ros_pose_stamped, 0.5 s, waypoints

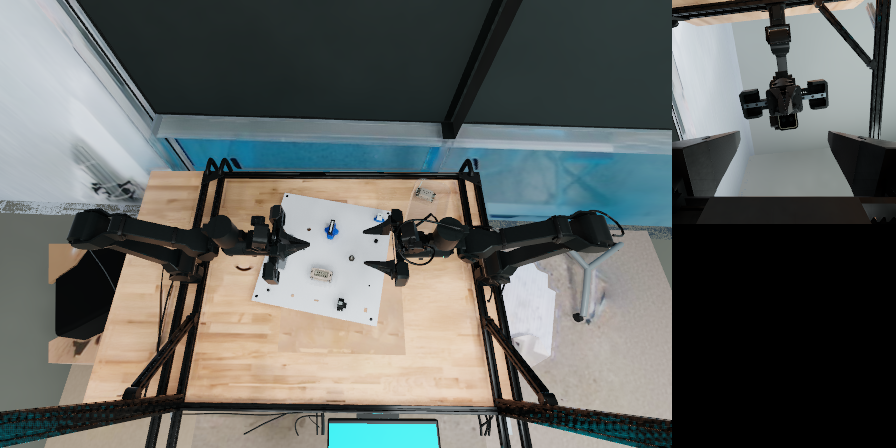R 389 6 269, 100 2 -5, -1 99 10, 80. Camera 455 297 1025, 2 -42 -91, -100 -2 -1
pose: {position: {x: 0.3890, y: 0.0062, z: 0.2686}, orientation: {x: 0.031, y: 0.724, z: 0.041, w: 0.688}}
gripper: {position: 0.0798}

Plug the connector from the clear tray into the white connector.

pose: {position: {x: 0.3532, y: -0.0362, z: 0.2550}, orientation: {x: 0.054, y: 0.761, z: 0.027, w: 0.646}}
gripper: {position: 0.0441}
